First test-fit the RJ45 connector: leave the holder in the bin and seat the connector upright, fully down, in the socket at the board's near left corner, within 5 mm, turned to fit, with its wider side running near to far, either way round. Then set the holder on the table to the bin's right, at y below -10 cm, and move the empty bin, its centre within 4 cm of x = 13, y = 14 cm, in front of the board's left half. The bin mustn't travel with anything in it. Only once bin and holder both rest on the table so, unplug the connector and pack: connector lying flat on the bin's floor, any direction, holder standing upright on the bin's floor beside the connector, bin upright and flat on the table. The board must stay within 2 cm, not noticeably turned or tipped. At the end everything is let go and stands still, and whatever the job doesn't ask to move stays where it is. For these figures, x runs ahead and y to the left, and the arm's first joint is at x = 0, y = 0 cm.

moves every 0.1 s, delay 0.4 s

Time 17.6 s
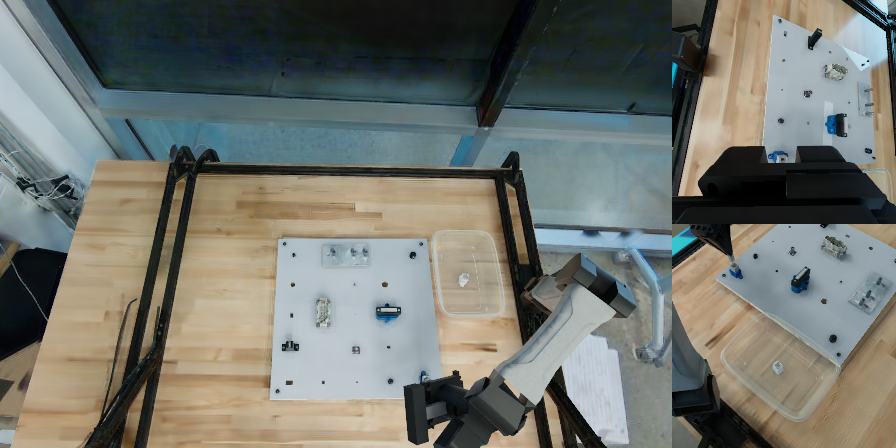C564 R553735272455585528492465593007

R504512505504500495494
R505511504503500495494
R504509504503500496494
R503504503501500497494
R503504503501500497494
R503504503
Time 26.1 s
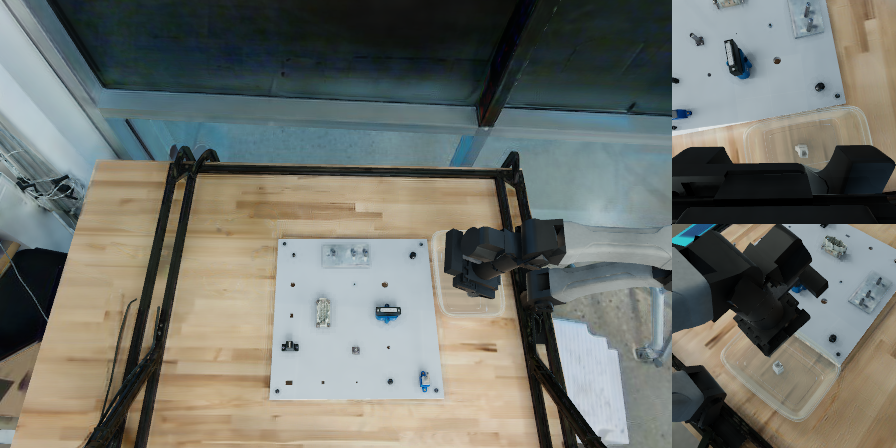C564 R583737327467594501517504599049

R494499510505498506500
R494501509505500506500
R494502509505501506500
R491501510506501507500
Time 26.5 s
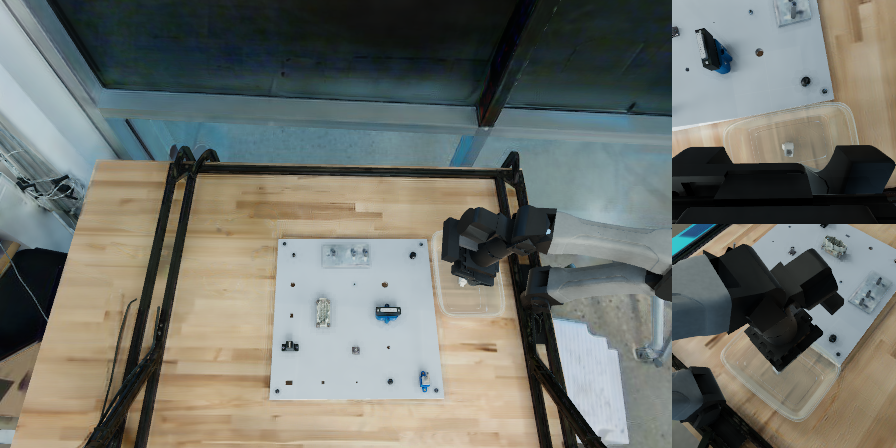C564 R585739334471596500517505598049

R488501511506501508500
R487501512506501509500
R486499512507501509500
R484496512507501509500
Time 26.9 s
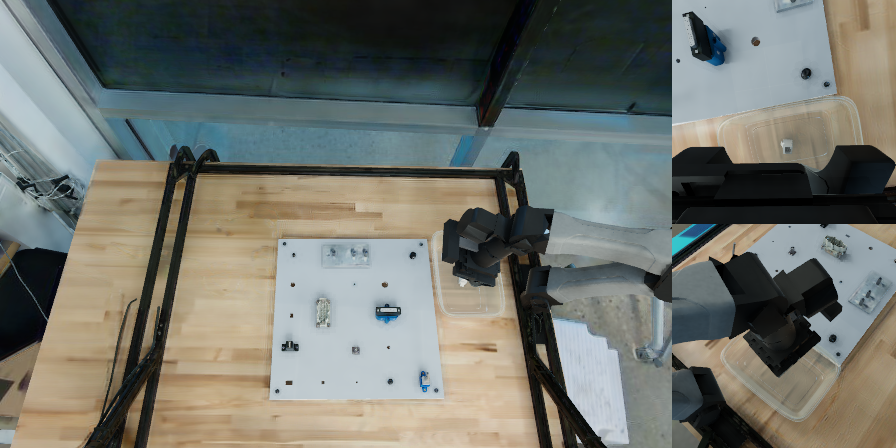C564 R587741334474597499517506598049

R483494511507500510500
R483493511507500510500
R484493511507500510500
R484493511507500509500
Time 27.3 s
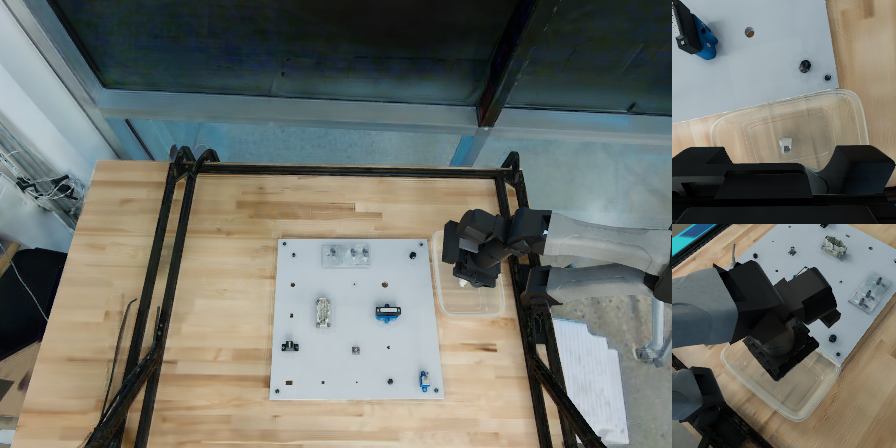C564 R589744334475597499519506598049

R486493510506500509500
R489494508506500507500
R493495506504500505500
R498498504503500502500
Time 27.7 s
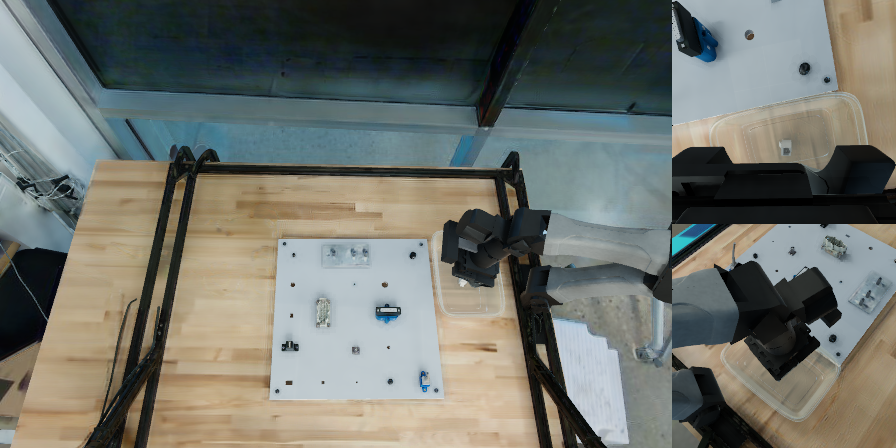C564 R587744334474597499519506598049

hold
hold
R502501499
R502501499
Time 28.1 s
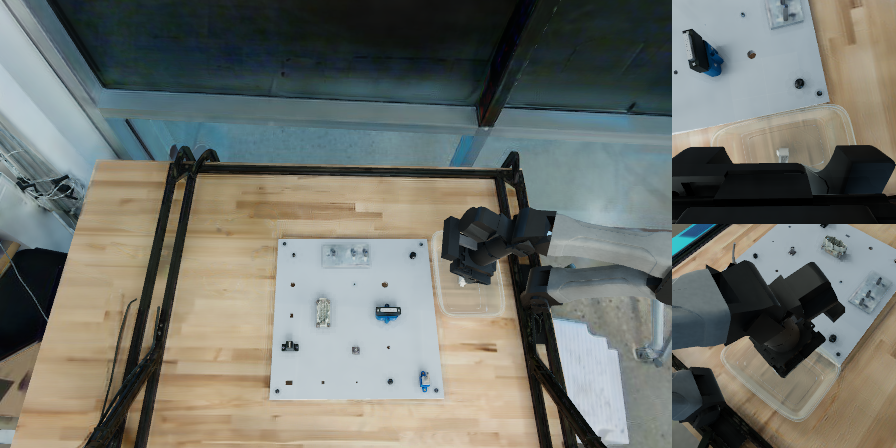C564 R584742336467594503519503598049

hold
hold
hold
R499505500500499500487
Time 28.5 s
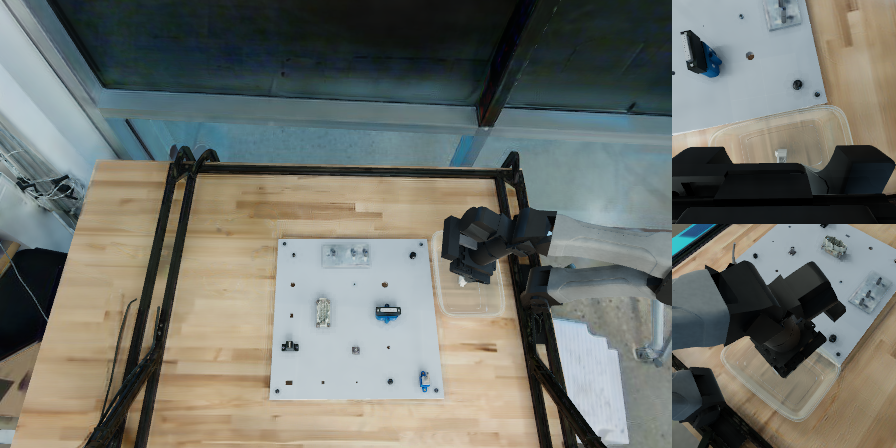C564 R584742337466594505519502598049

R496511500501498501487
R497515499501498501500
R497515500501498502505
R495511500501498502500
R495508500501498502500
R494507500501498502500
R495507499
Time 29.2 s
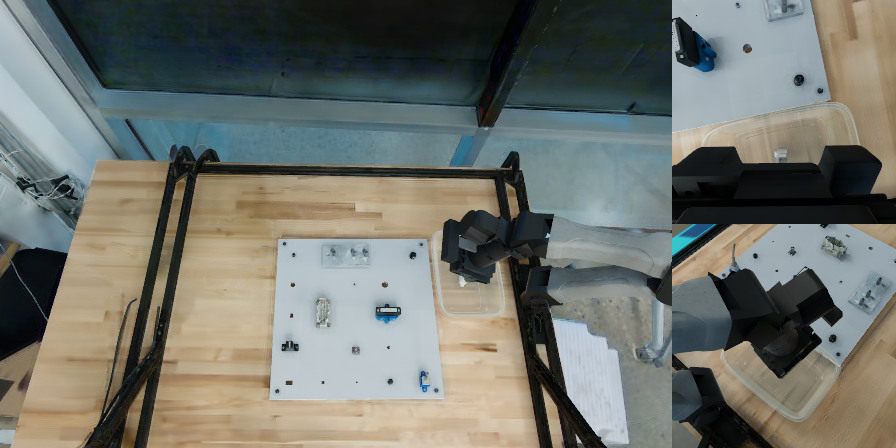C564 R585746336467594505518502598036

R498508498
R499508498500498500500
R500507498
R498504499
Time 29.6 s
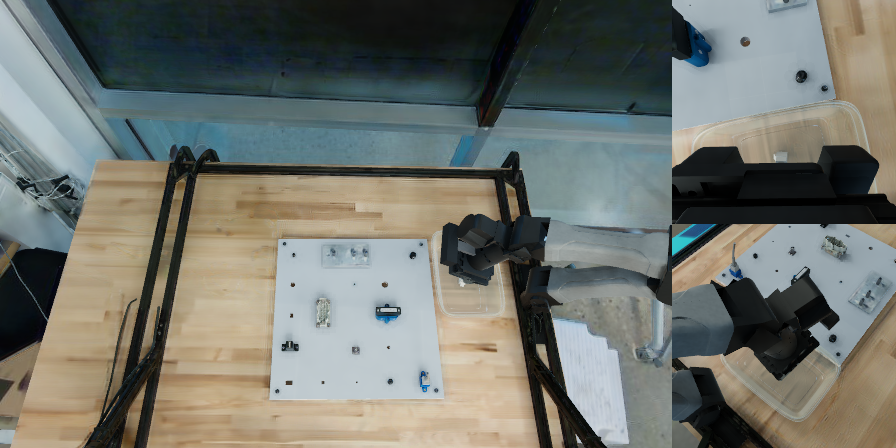C564 R585749336467594505517501598036

R497502499
R496500500
R497500500
R497500499500499500465
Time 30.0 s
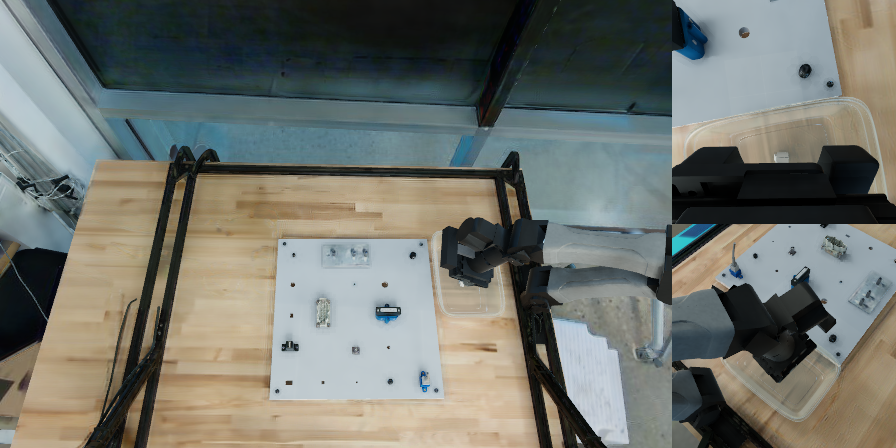C564 R586752336468594504516501599036

R497500499500499500465
R498500499500500500479
R498500500499500500486
R499500500499500499486
